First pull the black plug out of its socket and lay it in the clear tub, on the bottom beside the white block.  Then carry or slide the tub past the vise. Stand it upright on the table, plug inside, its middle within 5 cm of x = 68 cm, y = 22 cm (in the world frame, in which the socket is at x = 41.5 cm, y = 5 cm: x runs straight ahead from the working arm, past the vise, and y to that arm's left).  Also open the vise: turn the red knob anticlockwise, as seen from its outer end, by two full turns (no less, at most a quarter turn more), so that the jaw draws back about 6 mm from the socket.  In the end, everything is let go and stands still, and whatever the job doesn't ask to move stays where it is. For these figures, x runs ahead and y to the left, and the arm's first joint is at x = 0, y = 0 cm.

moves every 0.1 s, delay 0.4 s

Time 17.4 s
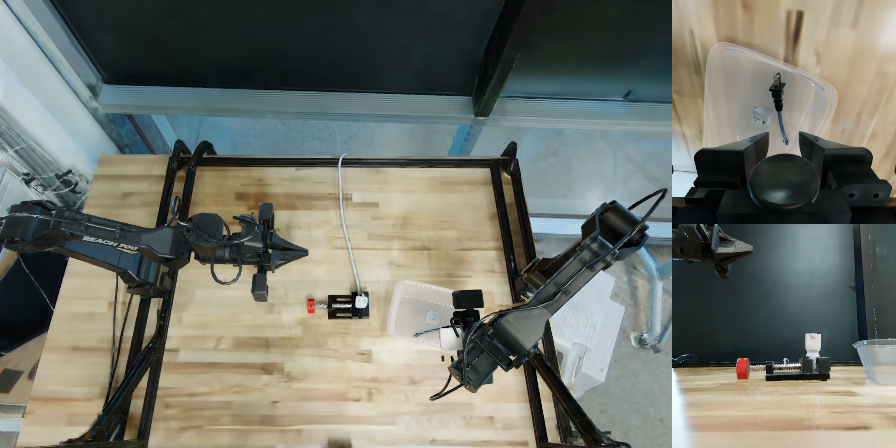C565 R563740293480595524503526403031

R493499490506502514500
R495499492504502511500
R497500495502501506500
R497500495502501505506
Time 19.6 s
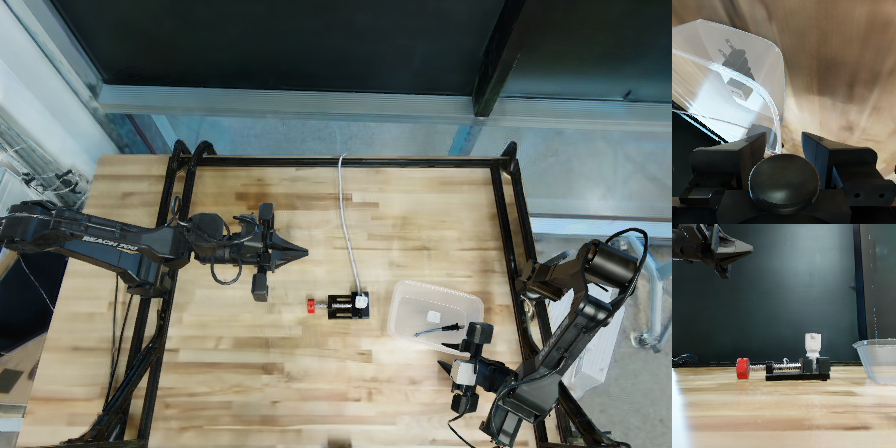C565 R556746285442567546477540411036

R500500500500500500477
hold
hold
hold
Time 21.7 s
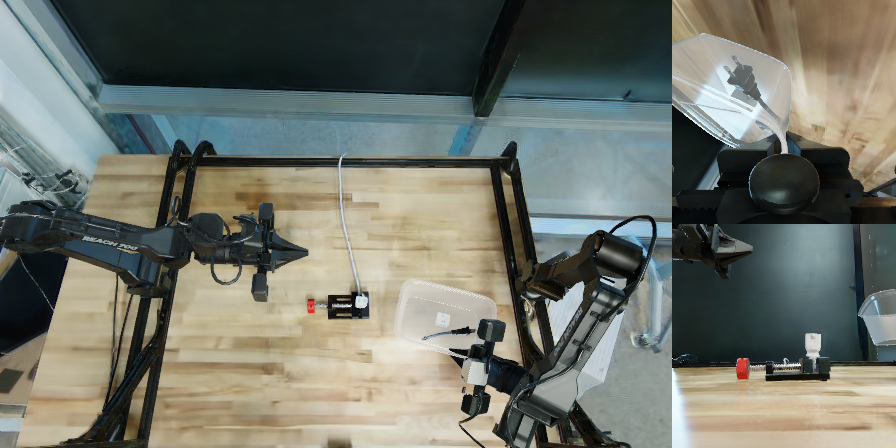C565 R558735284442568546478541411004

R475497482500492501497
R469496478500491500497
R481497486500495500497
R479498491500495500497
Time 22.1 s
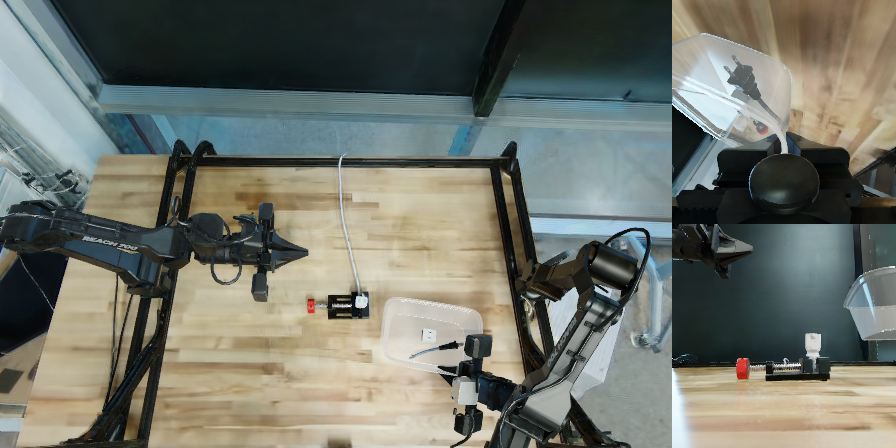C565 R551734275439568540485541410004

R472498491500492500497
R464497490500490500497
R477498493500494500497
R477499496500494500497
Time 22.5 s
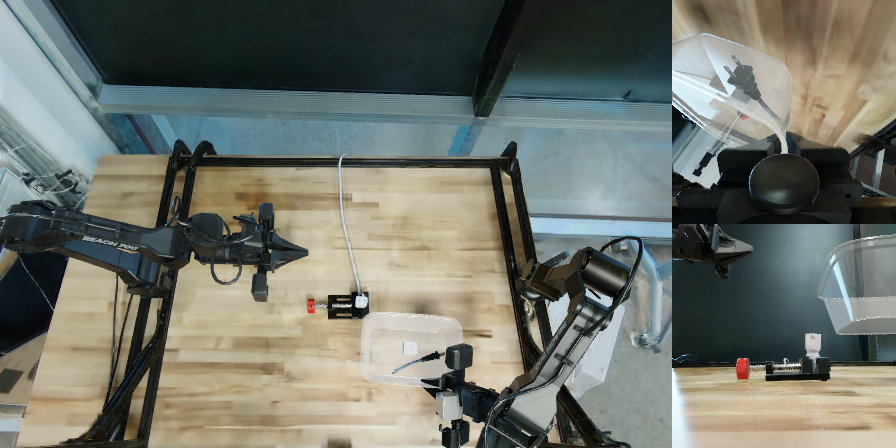C565 R541732269435568534494540409004

R470499495500492501497
R463498496500490500497
R477499497500494500497
R477500498500495500497
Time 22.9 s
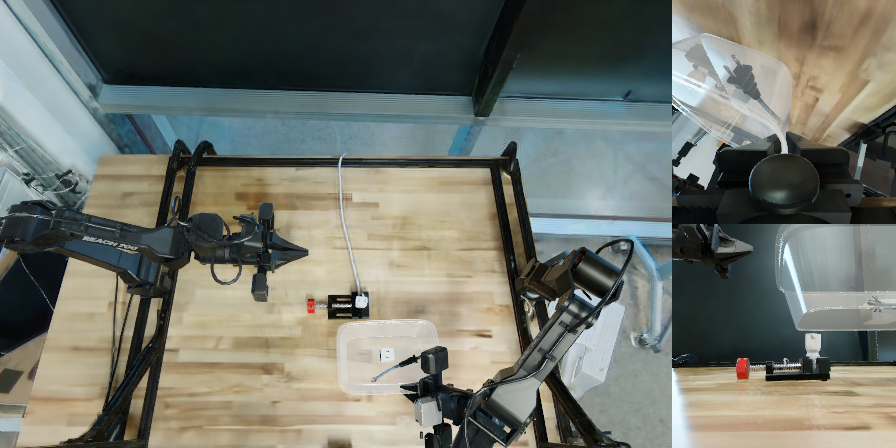C565 R530732266432568527504541409004

R470500497501493500497
R462499497500491500497
R477499498500494500497
R478501498500494500497
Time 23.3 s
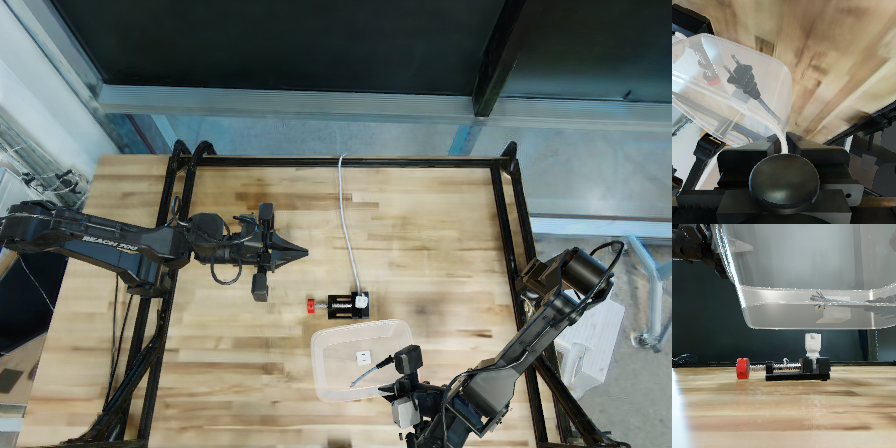C565 R518732265429568520513541410004

R470501498500493500497
R462500498500491500497
R476500499500495500497
R477501498500495500497
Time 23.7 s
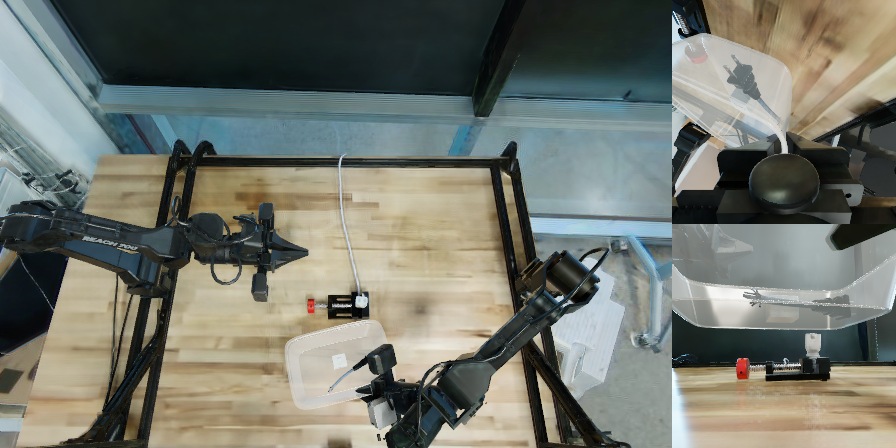C565 R507732264428568514522541411004

R470502498500493500497
R463501500500492500497
R477501500501494500497
R477501499500494500497
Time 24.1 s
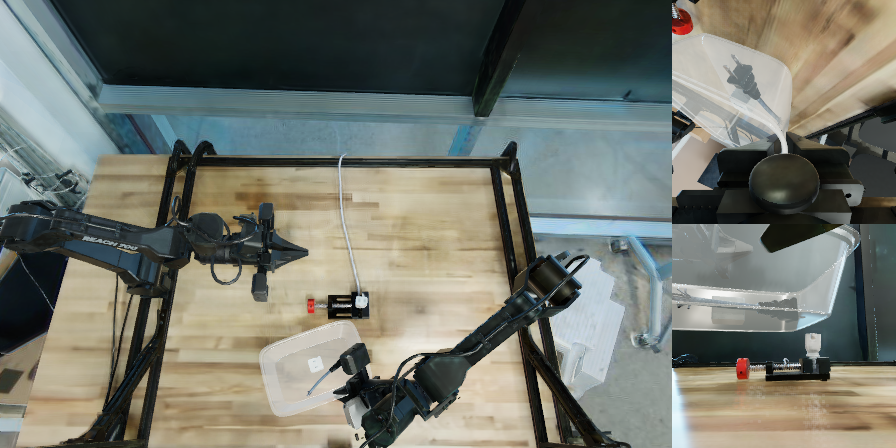C565 R496733263427568507530541414004

R470502499500493500497
R462501499500492500497
R477501501500495500497
R478504499500495500497
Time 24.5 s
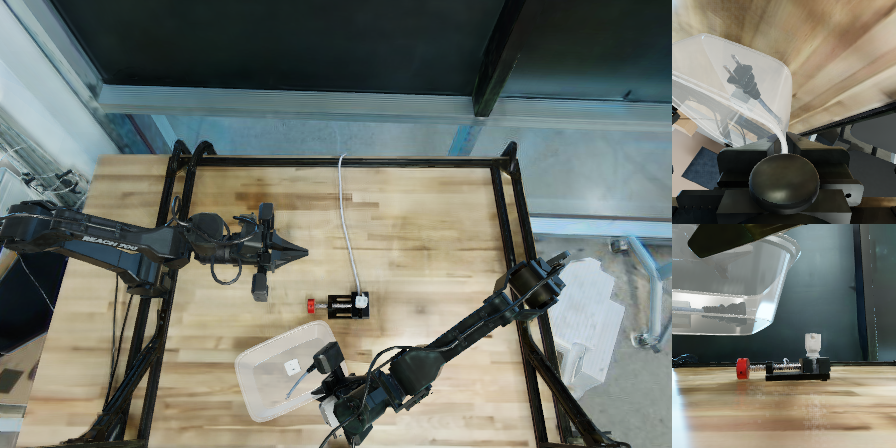C565 R484734263427568500538541417004

R471509498500494500497
R467509499500493501497
R474517500500495500497
R479526497500496500497
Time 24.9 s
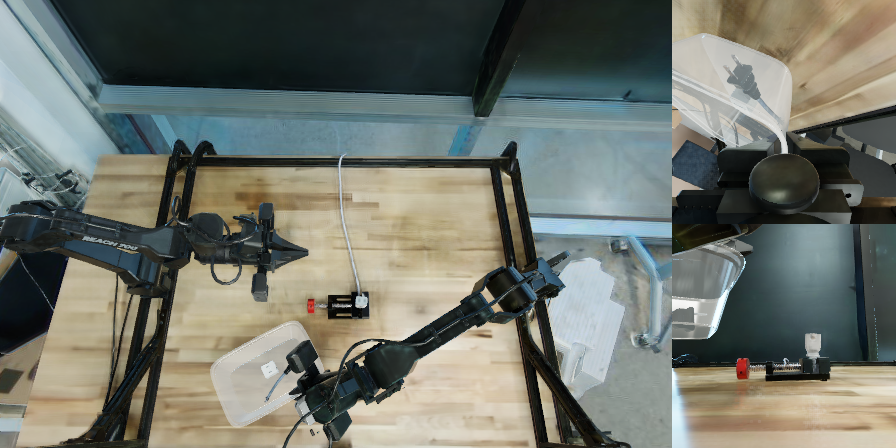C565 R473735263428569494545540420004

R486523497
R493514499
R498509499
R499508500
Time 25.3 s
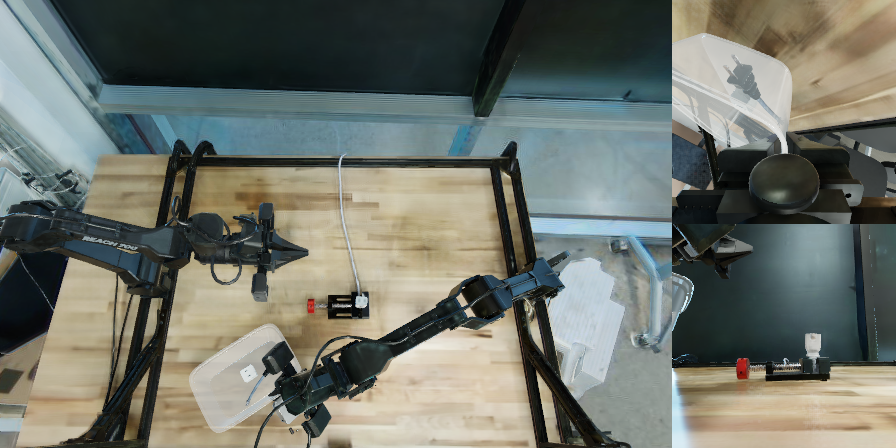C565 R462741263428569488551540424004

R500510500
R500506501500500500523
R500502501500500500523
R501501500501500500518
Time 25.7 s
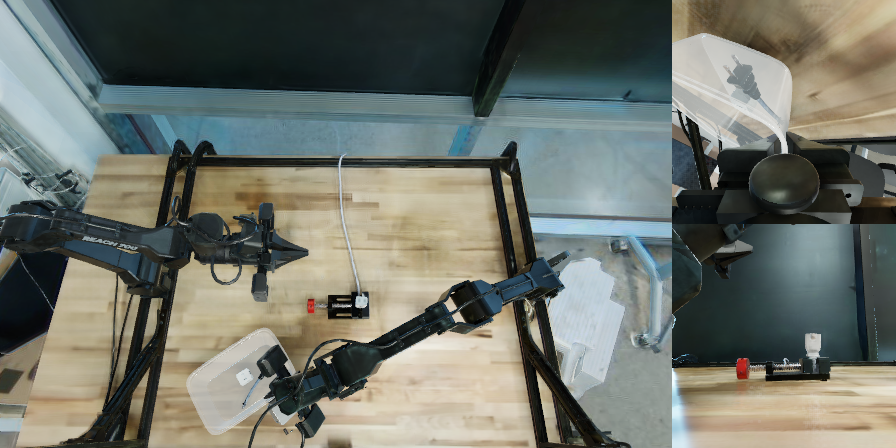C565 R459746263428569487552540424004

hold
hold
hold
hold
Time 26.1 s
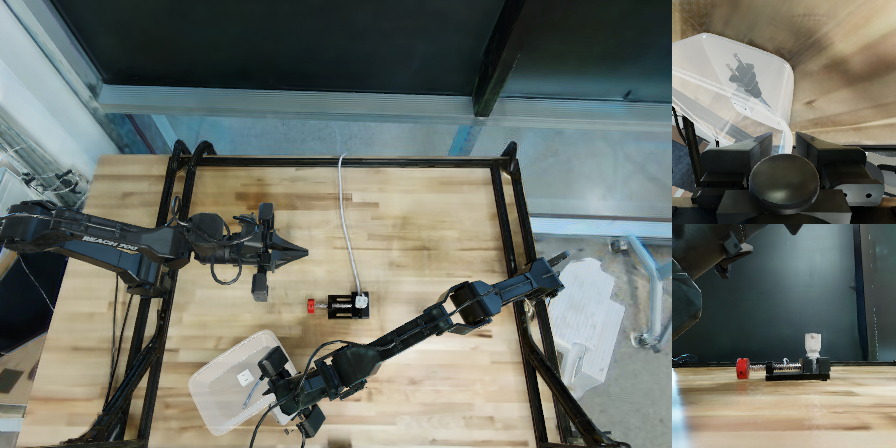C565 R459749263429569487552540424024

R505491501
R511483502
R518472503500499500508
R522466504500500500508
R515478503500500500505
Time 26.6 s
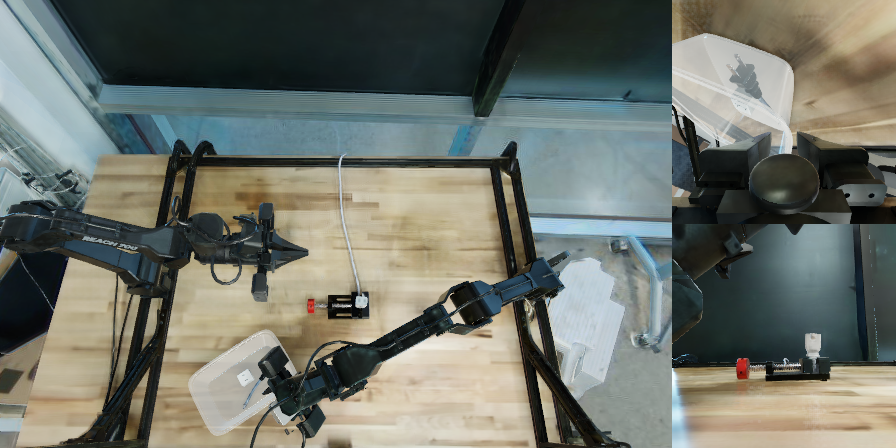C565 R460749263429569487552540425026

R505493501
hold
hold
hold
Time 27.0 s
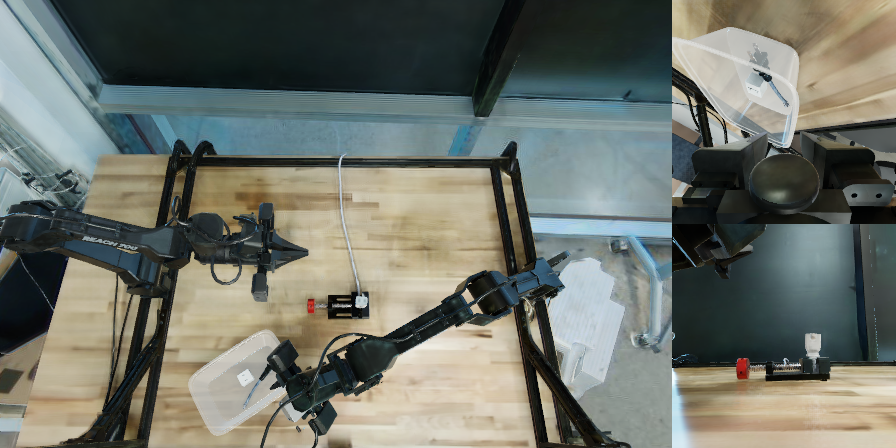C565 R466737264428568487552541425033

hold
hold
R506499513499502499507
R512497527499504499507
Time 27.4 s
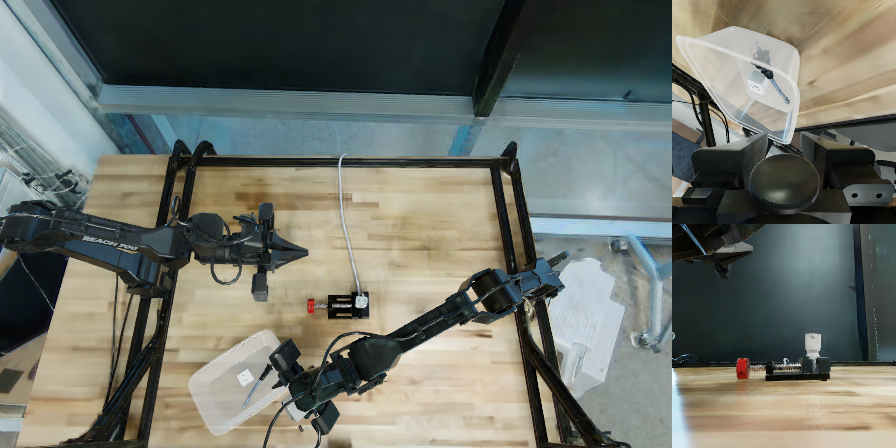C565 R467737264428568487552541425034

R513496536499506499500
R507497522499504499500
R508498521499504499506
R511498528499505499506
R513498536499506499500
R511501537499505499500
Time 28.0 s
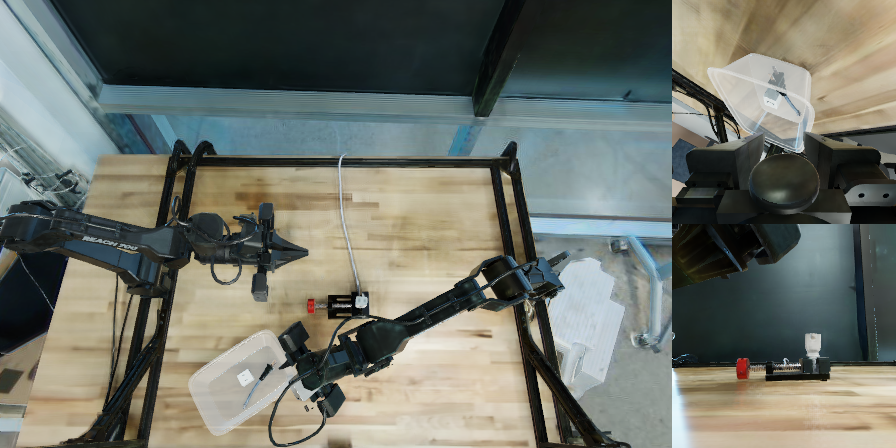C565 R471736274429569490549539422040

R510505535499505499500
R510508536499505499500
R509511535499505499500
R507513534499504499500
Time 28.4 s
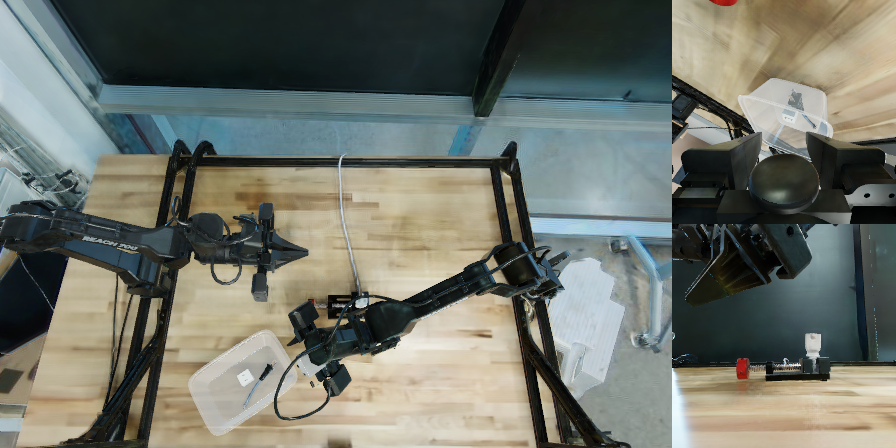C565 R475735285429570494544537418045

R505513530499503499500
R504508520500502499505
R502509514500502500505
R502511512
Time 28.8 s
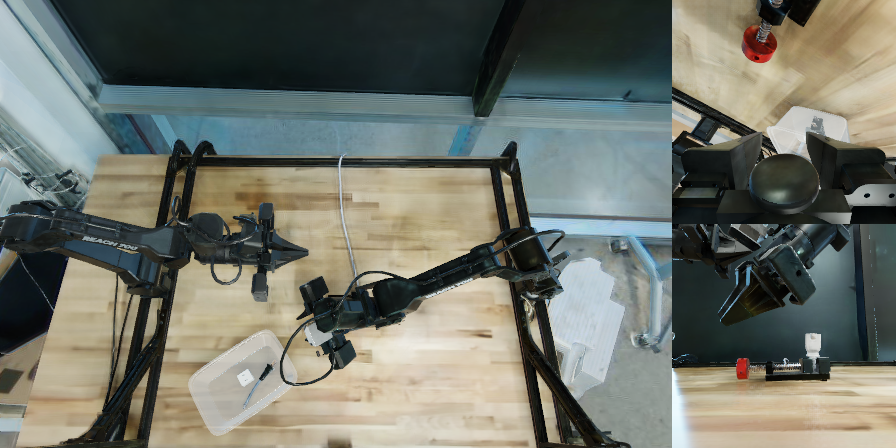C565 R479738299430571498538535415045

R502512511
R501510510500501499500
R501508508
R501506506
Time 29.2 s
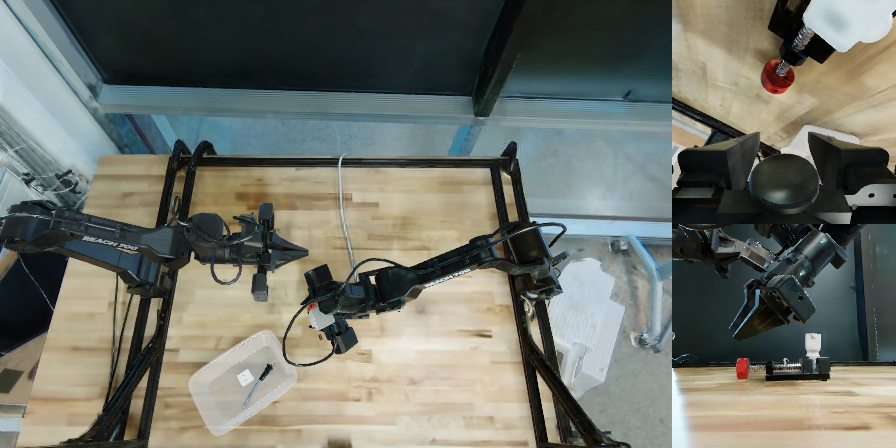C565 R481742307430572500536535413050

R502506505
R501506505
R500504504
R501505504499501500500
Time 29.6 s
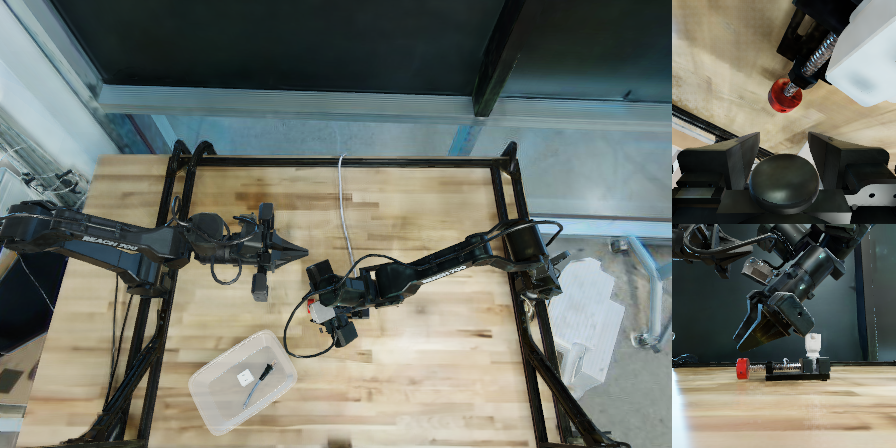C565 R481746311431572500535534413050

R501504504
R500503503
hold
hold
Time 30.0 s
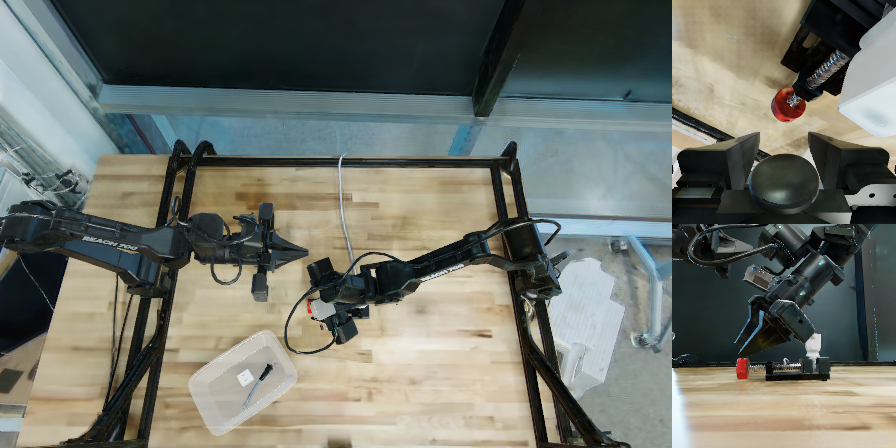C565 R481747312431572500535534413050

hold
hold
R500504501
R501508501
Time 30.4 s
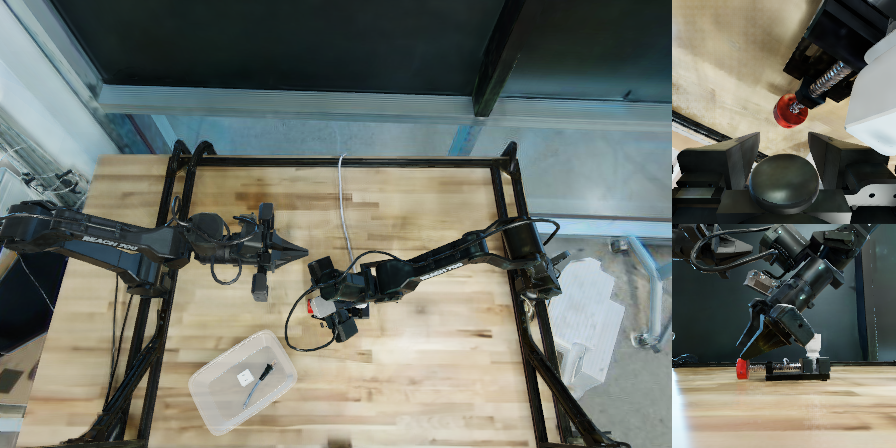C565 R481748314431572501535534413050

R501511501
R501509501
R501507500
R501507501500500500492
R501507502500500500492
R501507501501500499494
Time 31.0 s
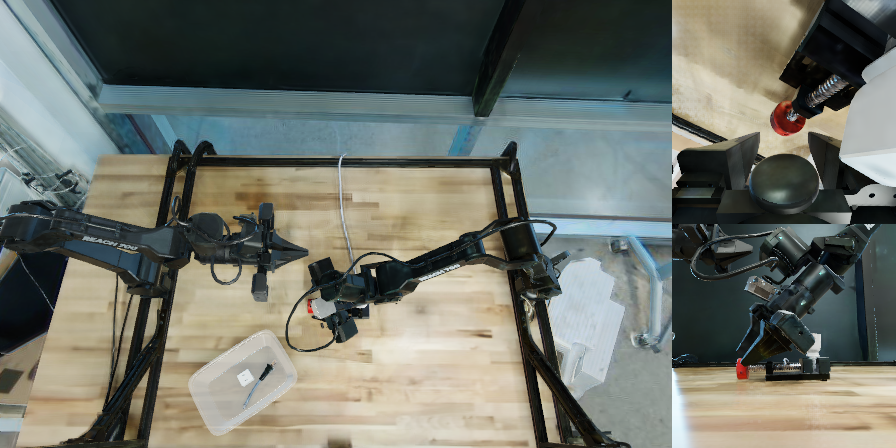C565 R482751314431572500534534412050

R500505501
R500503500486514500486
R500500500472528501487
R500501500464536500491
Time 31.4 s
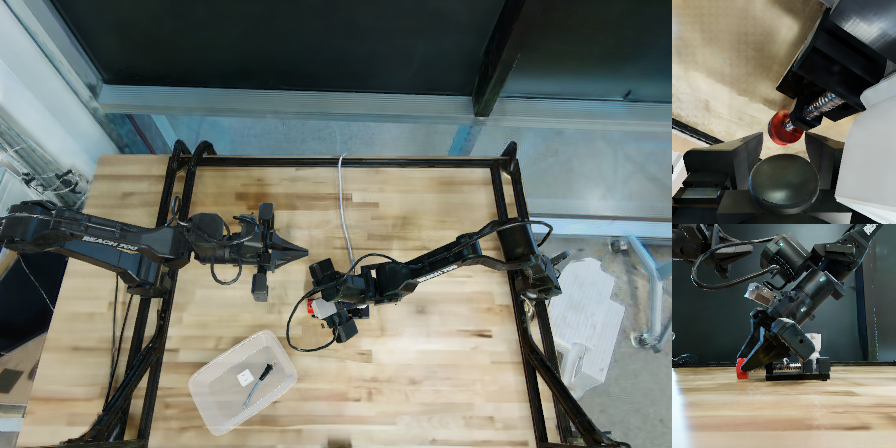C565 R482754314430572501534534412043

R501501500464536500492
R501500500465535500500
R501501500465535500500
R500501500493507500509
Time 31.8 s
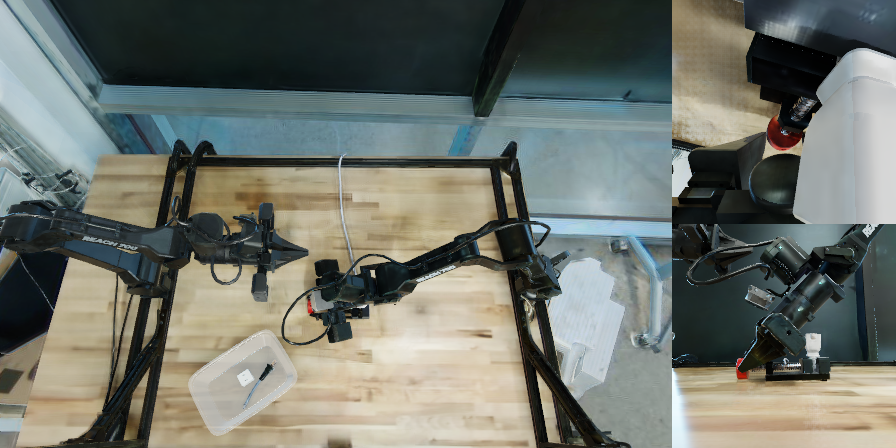C565 R482754315430572501511512401037

R501501499521479500508
R501501499536464499507
R501501499536464499500
R500500500535465499494
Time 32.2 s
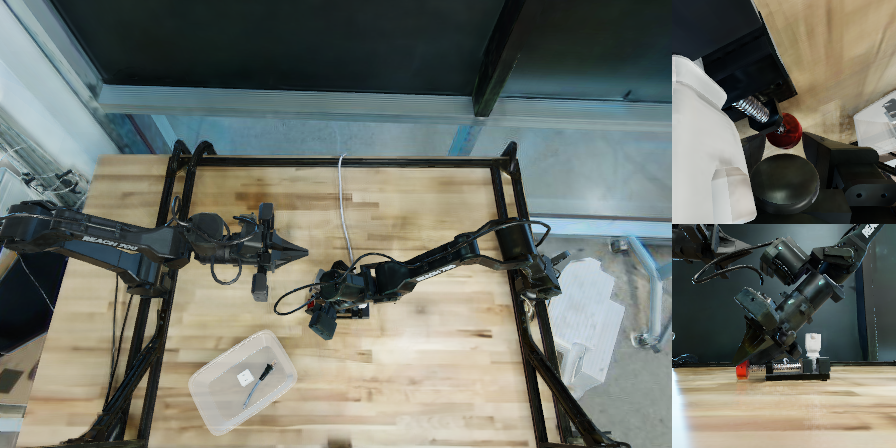C565 R481754316430571502467469411038

R500501500535465500493
R500500500507493500485
R501501499479521500489
R500501500464536500491
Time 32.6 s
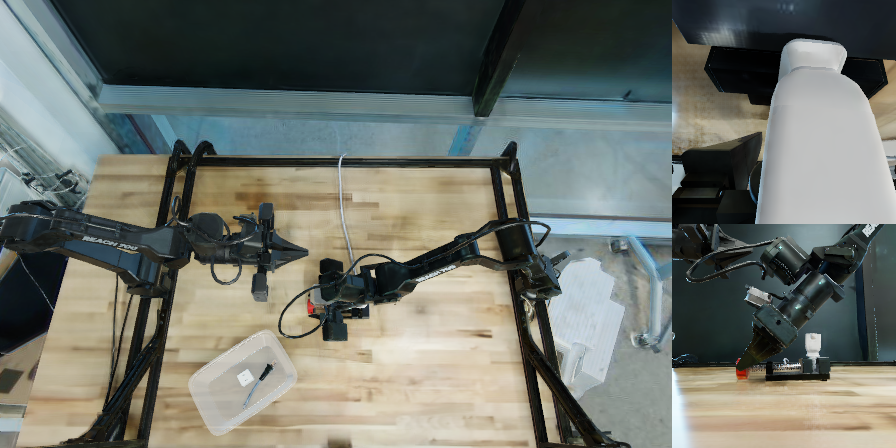C565 R482754315431572501510511401044

R501501500464536500492
R501501500464535500500
R501501501464535500500
R501502500493507499509
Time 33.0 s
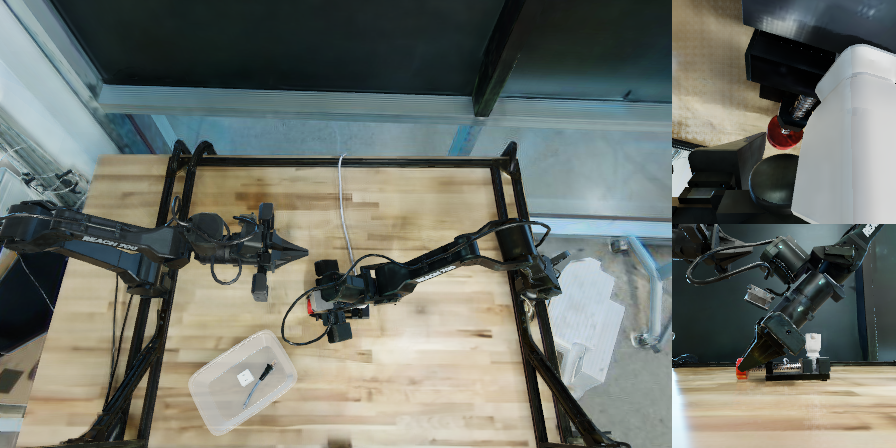C565 R481754314430572501518518403037

R501501499521479499508
R501500499536464500506
R500500500536464500500
R500501500535465500494
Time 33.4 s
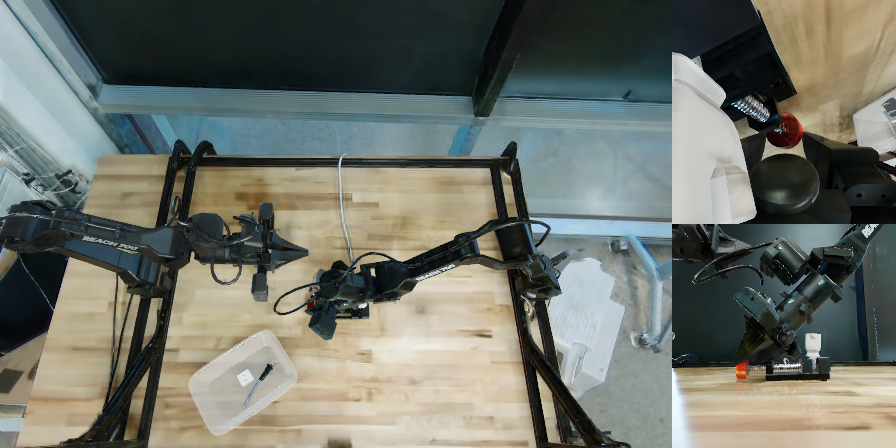C565 R481754315430571501467469411039

R500500500535465500494
R500500500507493500486
R500500500479521500489
R501501500464536500491
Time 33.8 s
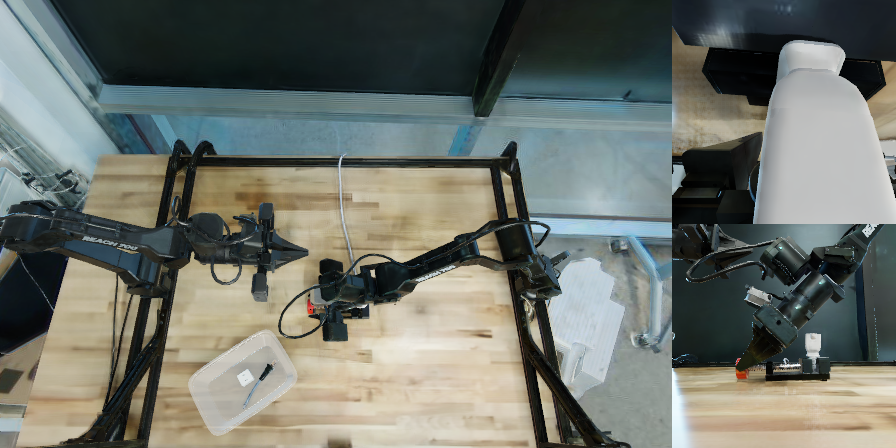C565 R482754314431572500511511401044

R500500500464536500492
R501501500465535500500
R501501500465535500500
R501501499493507500509
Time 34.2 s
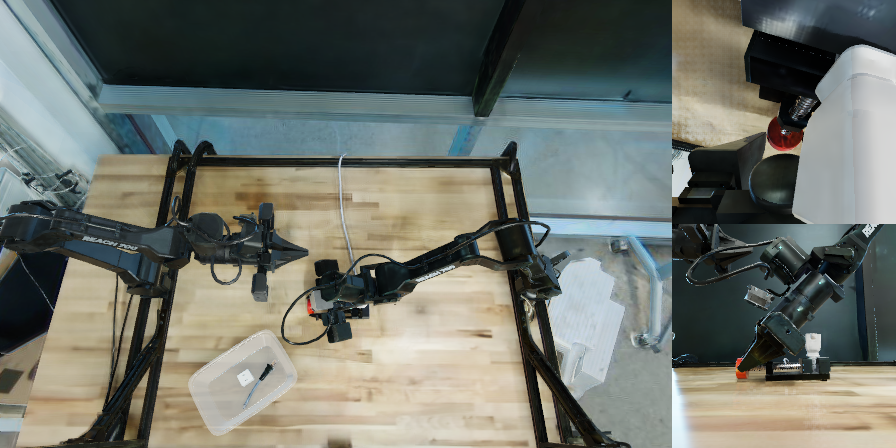C565 R481754314430572500511511401037

R501501499521479499508
R500500499536464499506
R500500500535465500500
R500501500535465500494
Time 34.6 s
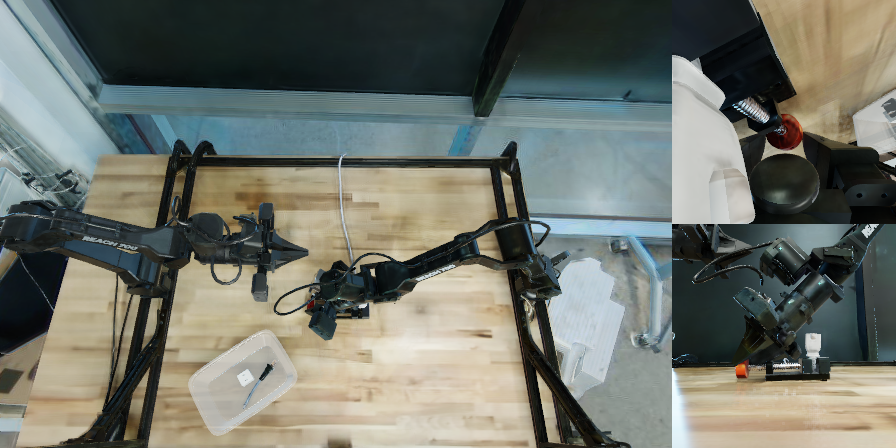C565 R481754315430571501467469411039

R500501501536464500494
R500500500521479500500
R501501501507493500500
hold
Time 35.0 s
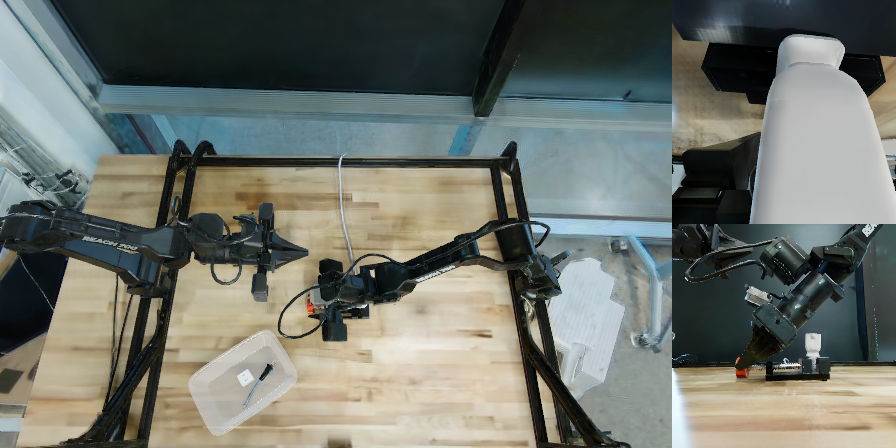C565 R481754314430572500511511401044

hold
hold
R500500500486515500489
R500499500472529500489
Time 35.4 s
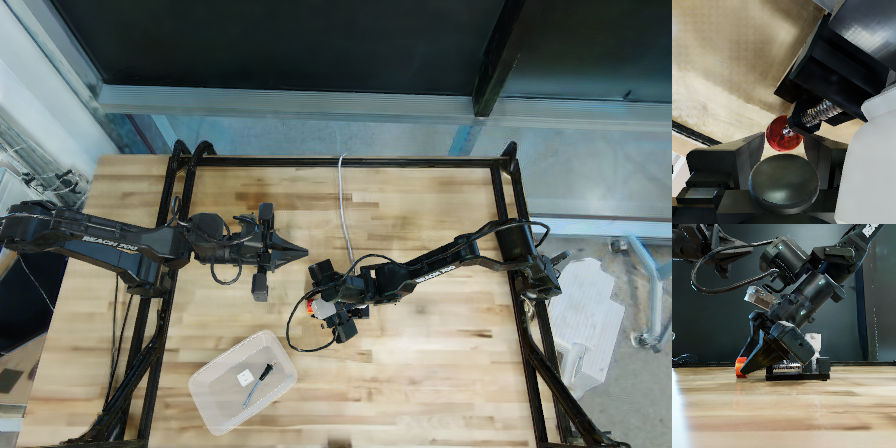C565 R481754314430572500535534412040

R500500499464536500491
R500500500464536500492
R500500500465535500500
R500500500465535500500
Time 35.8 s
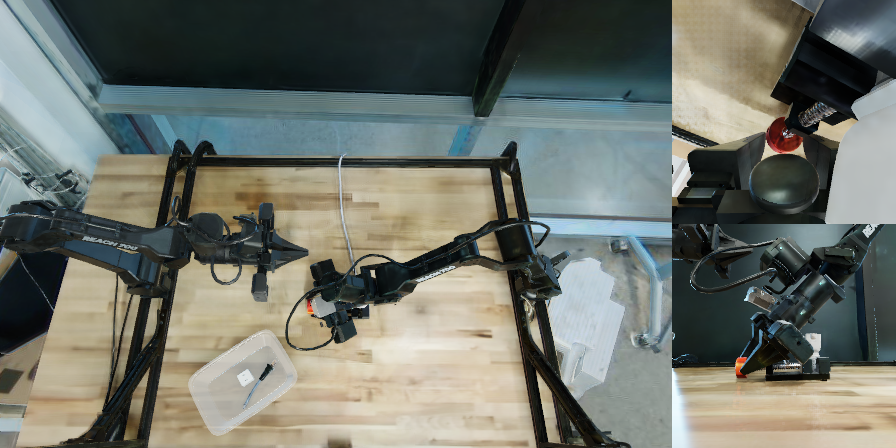C565 R482755314431572500525524406038

R500500500493507500509
R500500499521479500508
R500500499536464500507
R500501500536464500500
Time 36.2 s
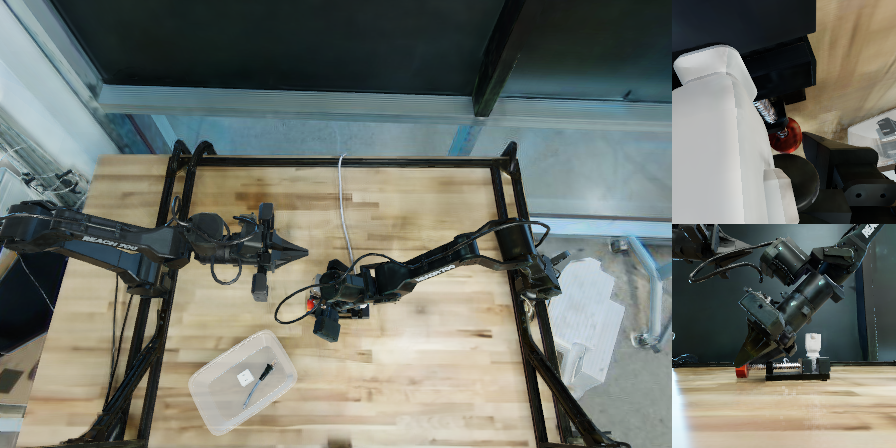C565 R482755315430572501474476406038

R500500500535465500494
R500500500535465499493
R500501500507493499485
R500500500479521500489
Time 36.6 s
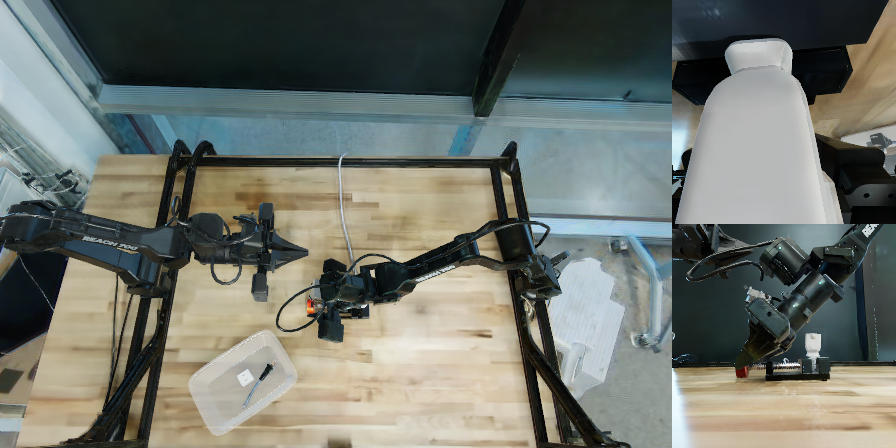C565 R481754314430572500498499400045

R500500500464536501491
R501502500464536500492
R501501500464536500500
R500500500465535500500
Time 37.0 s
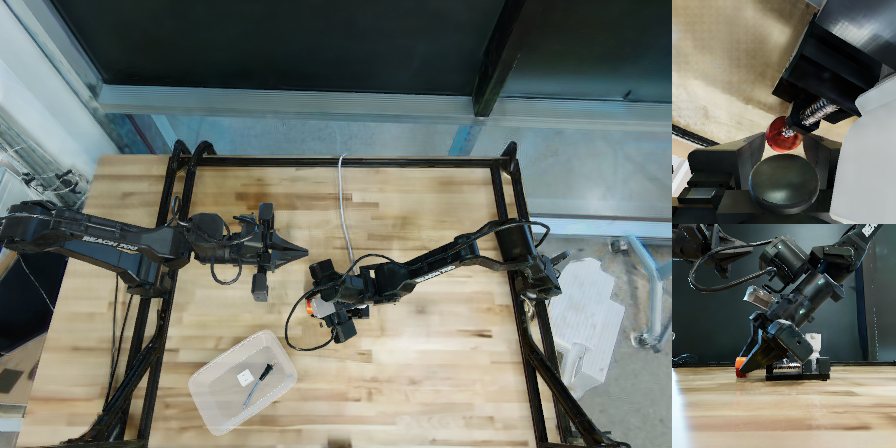C565 R481754314431572500525524406038

R500501499493507500509
R501501498521479499508
R501500499536464499507
R500500501536464500500
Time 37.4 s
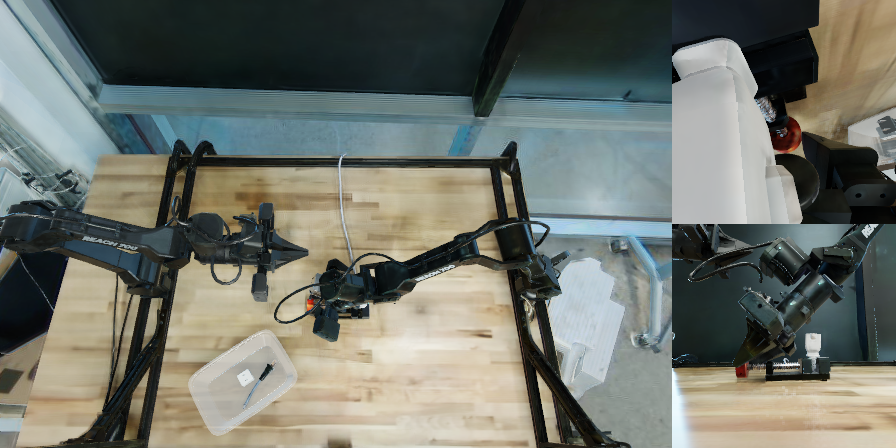C565 R481754315430571501474476406038

R500500500535465500494
R500499500535465500493
R500500499507493500485
R500500500479521500489
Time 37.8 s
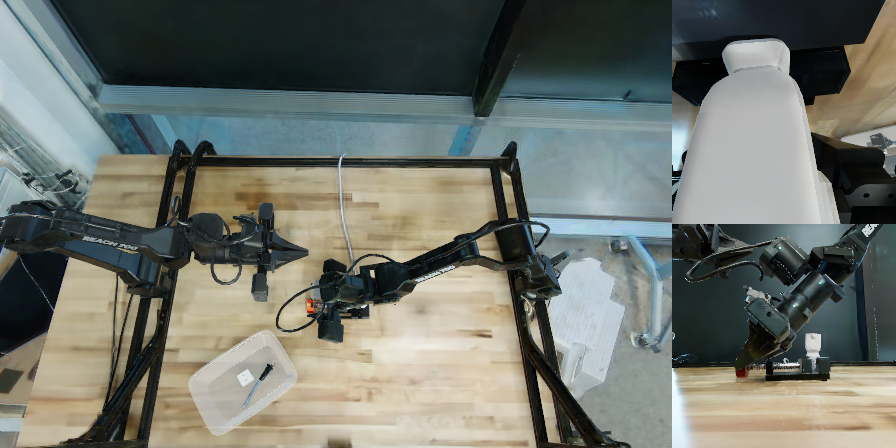C565 R481755314431572500499499400045

R500500500464536500491
R500500499464536500492
R500500500500500500492
R500500500500500500490
